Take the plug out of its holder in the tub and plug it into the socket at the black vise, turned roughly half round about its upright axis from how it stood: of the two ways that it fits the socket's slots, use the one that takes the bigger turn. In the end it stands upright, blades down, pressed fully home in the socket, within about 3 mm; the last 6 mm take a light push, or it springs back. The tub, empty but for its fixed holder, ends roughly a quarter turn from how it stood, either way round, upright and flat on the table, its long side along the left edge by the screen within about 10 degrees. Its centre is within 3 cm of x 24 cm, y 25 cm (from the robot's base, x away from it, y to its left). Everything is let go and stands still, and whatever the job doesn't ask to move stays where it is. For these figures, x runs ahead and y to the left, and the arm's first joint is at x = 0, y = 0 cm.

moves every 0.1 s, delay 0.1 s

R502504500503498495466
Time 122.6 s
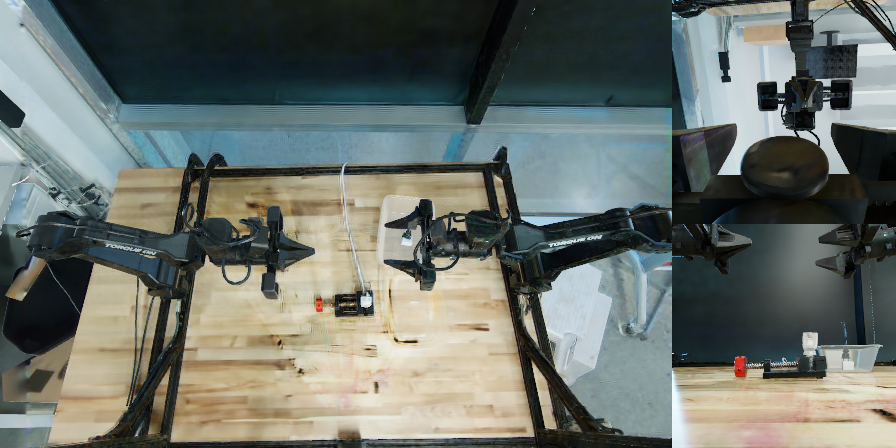C565 R523691330401509507493496400080

R504508501506496490466
R507513503509494486478
R509515505510493485495
R509517506511492484500
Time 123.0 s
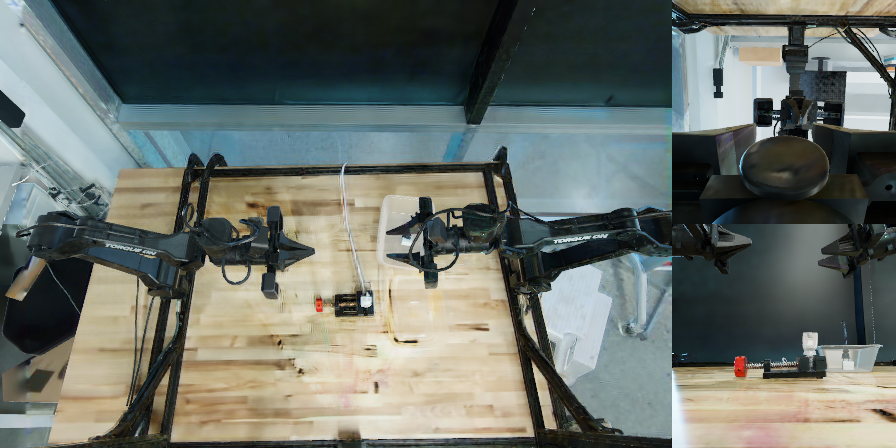C565 R526696331403525501501507400047

R509516506511492483500
R508516507511492483500
R508517508511492483500
R508517508511493484500
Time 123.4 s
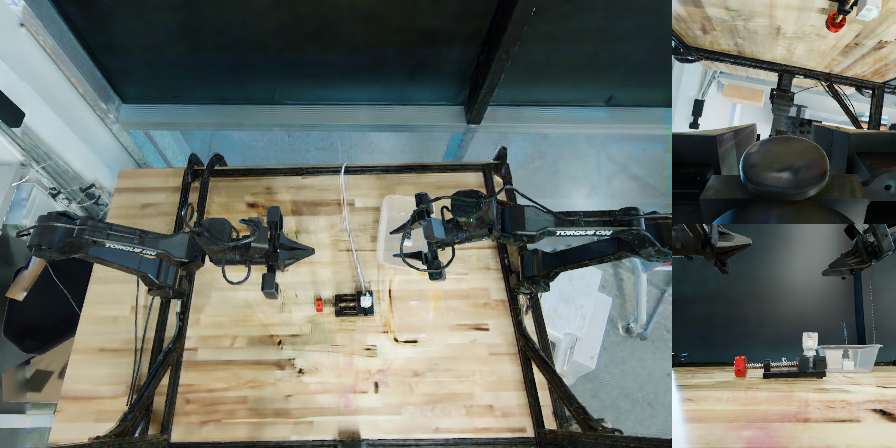C565 R530702334412547496515520403047

R508517508511493484500
R508517508510492483500
R507516509510492483500
R507516508511492484500
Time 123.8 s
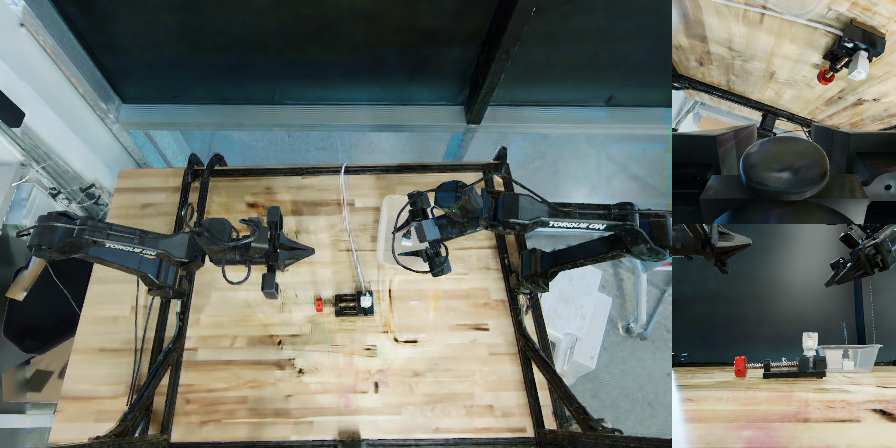C565 R533709337426567495531528409047

R507516509511493484500
R508517509511493483500
R508517510511493483500
R507516510511492484500
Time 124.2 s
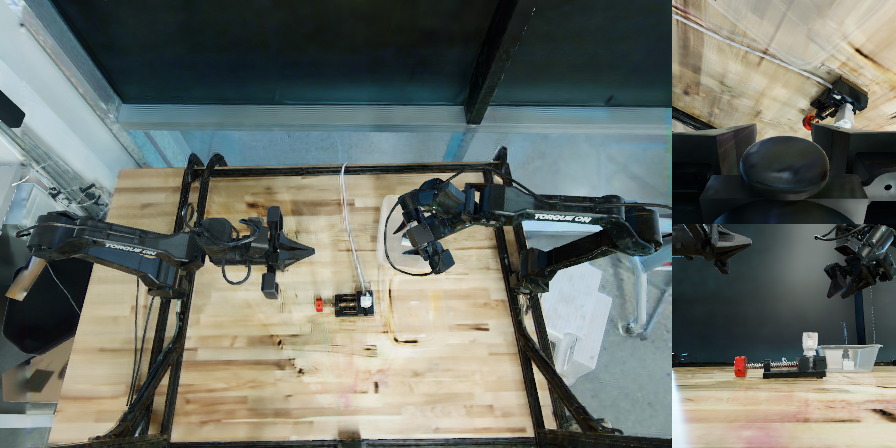C565 R536715340443582500547533418047

R507516510510492484500
R507516510510492483500
R507516510511493483500
R506515510511493483500
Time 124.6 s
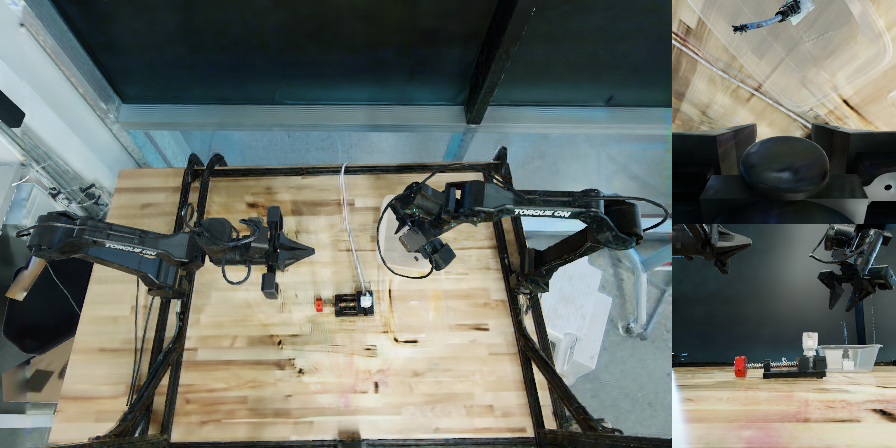C565 R539722344462592507563531429047

R506515510511492484500
R505514509511492484500
R505514509511492483500
R505512508511493483500
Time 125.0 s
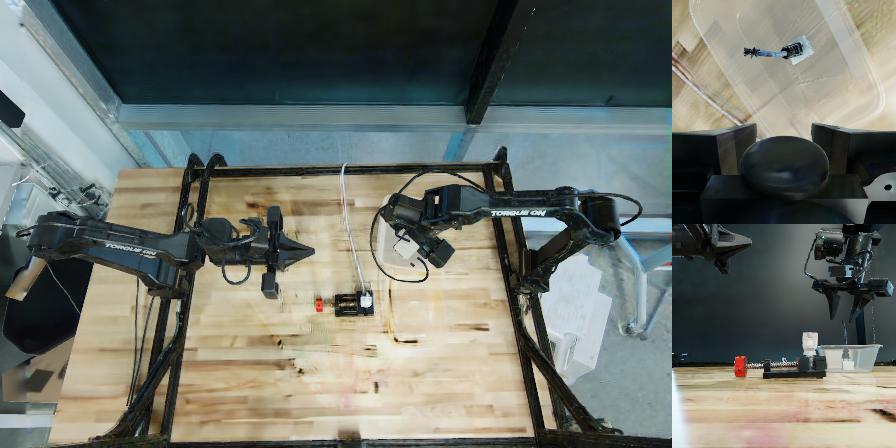C565 R541727348482597519576525440047

R504510507510493484500
R502505504506495490500
R501504503506496491500
R502505504507495490500
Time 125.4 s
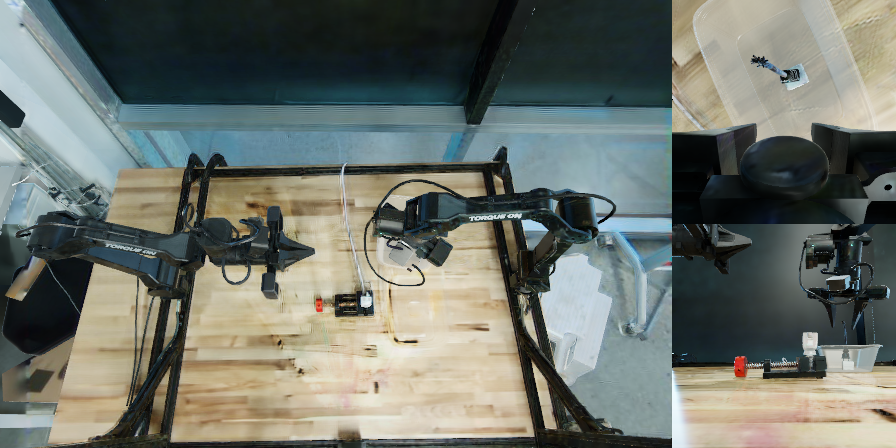C565 R542730350499596529585517450047

R502505504507495489500
R502504504508494488500
R502504504509493485500
R501503503506495490500
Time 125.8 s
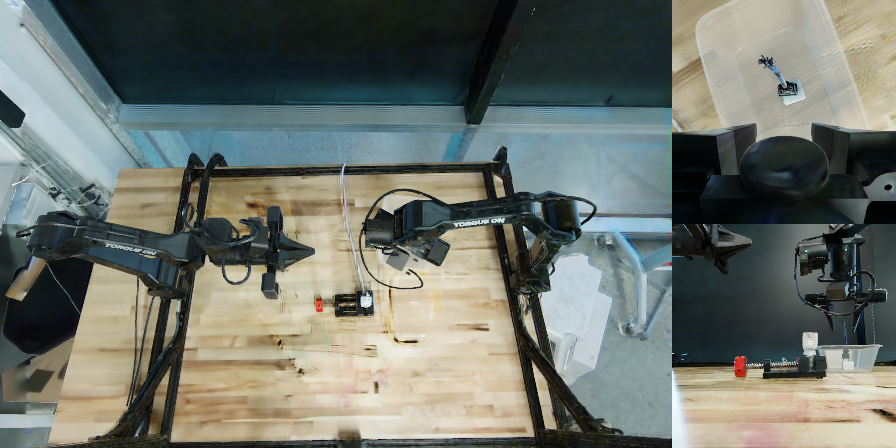C565 R543732351512591540591507458047

R500502502505496492500
R501502502507496490500
R500501501505497493500
R500500501502499498500
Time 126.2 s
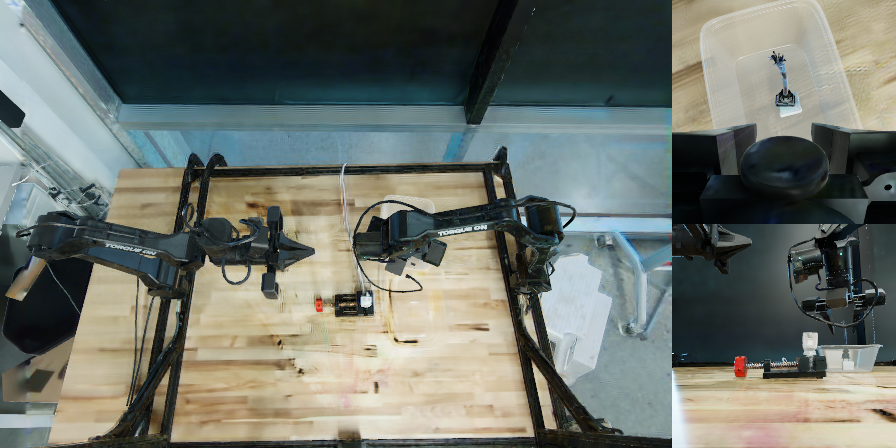C565 R543733352519586547593500463047

hold
hold
hold
hold
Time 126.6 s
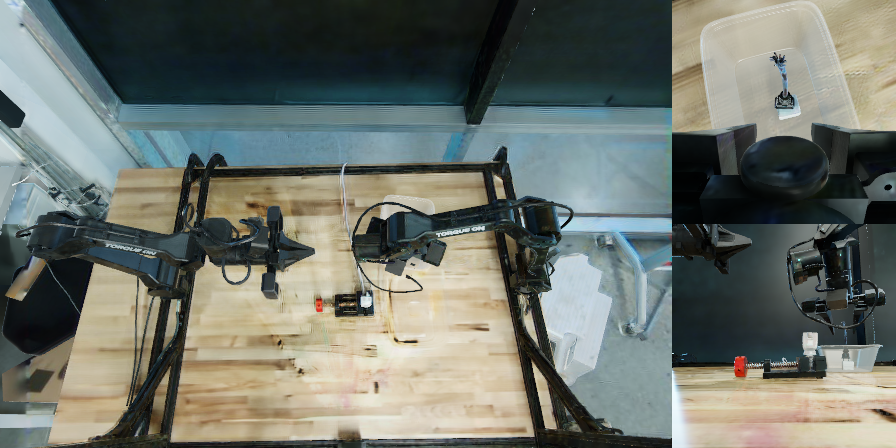C565 R543733352518587547593501462047

R503511505
R505521510499500499500
R505526513
R505524513
R505521511500500500492
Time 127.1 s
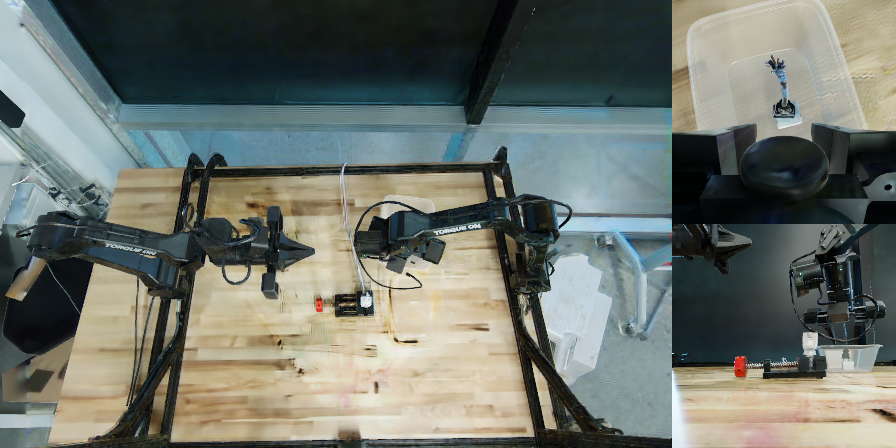C565 R545741356519587546592500462047

R504517509500500500492
R503512506500500500491
R501508504500500500495
R500504502
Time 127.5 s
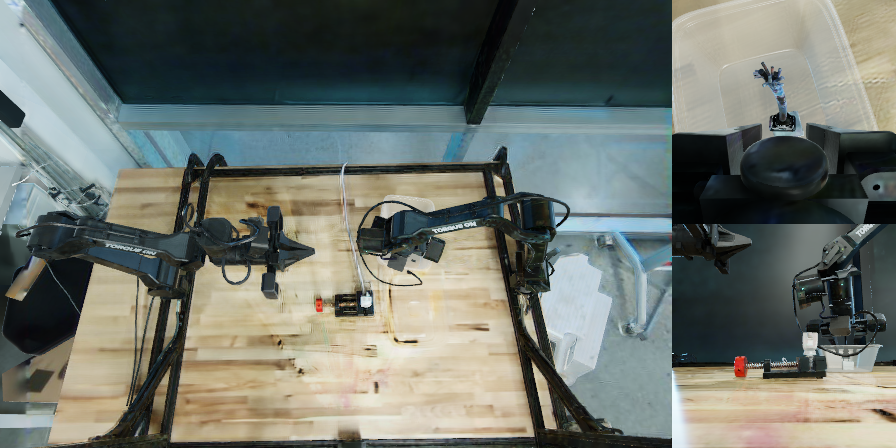C565 R546747359519587546592500462035

hold
R500500500500500499465
R500500500500500500465
R500500500500500500478
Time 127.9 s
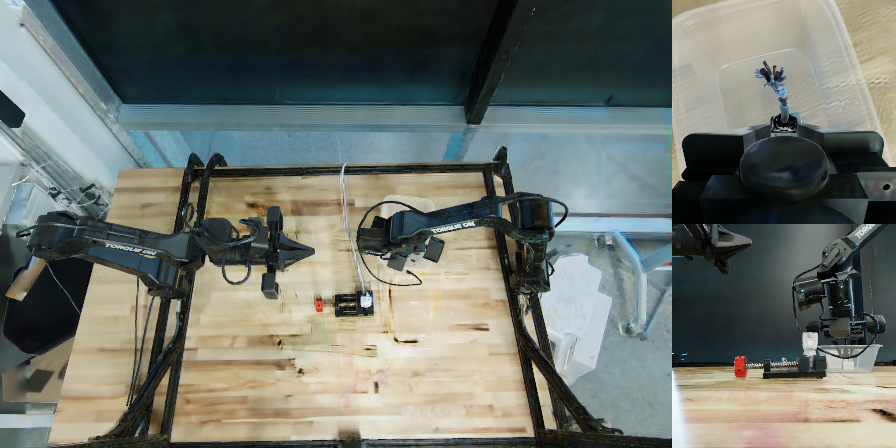C565 R546747359519587546592500462019

R500500500500500500482
R500500500500500500482
R500500500500500500482
R500497500
R500493500
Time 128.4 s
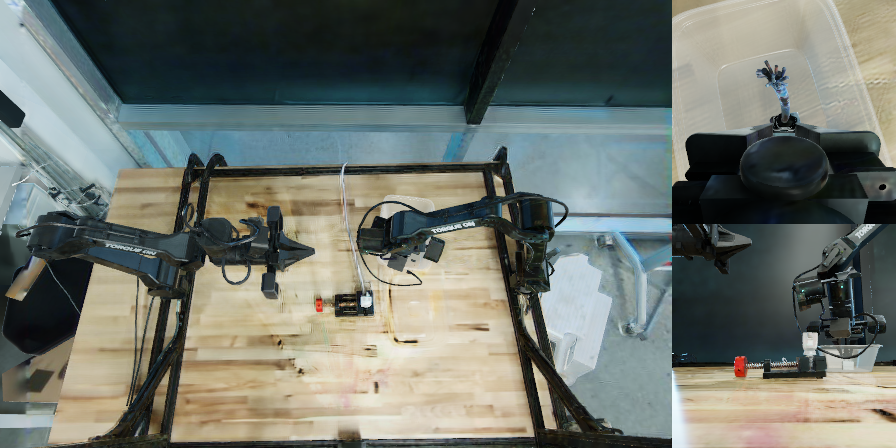C565 R546746359519587546592500462019

R500486500
R500481500
R500474500
R500470500
